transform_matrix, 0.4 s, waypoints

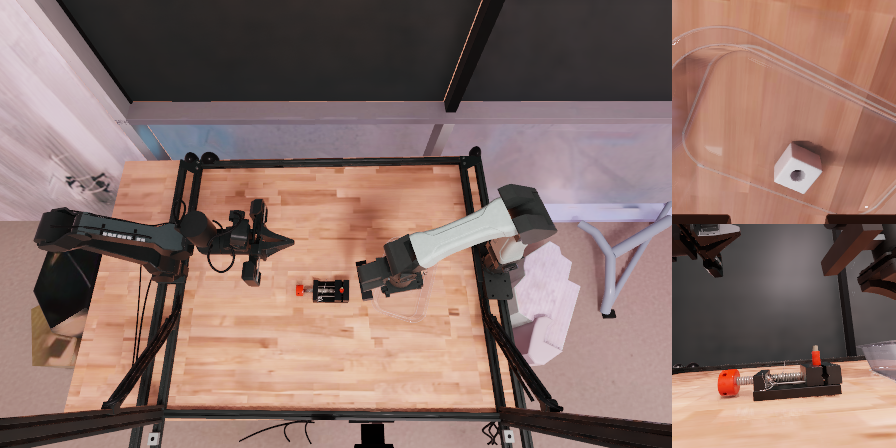R 234 62 98, -14 -4 -99, 15 -99 2, 8. Camera 447 319 1068, -1 -39 -92, -100 0 0
matrix: 0.979 0.151 -0.138 0.234 0.147 -0.988 -0.042 0.062 -0.142 0.021 -0.990 0.098; gripper: 0.008

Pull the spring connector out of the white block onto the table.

matrix: 0.940 -0.191 0.282 0.256 -0.165 -0.980 -0.114 0.135 0.298 0.060 -0.953 0.111; gripper: 0.000
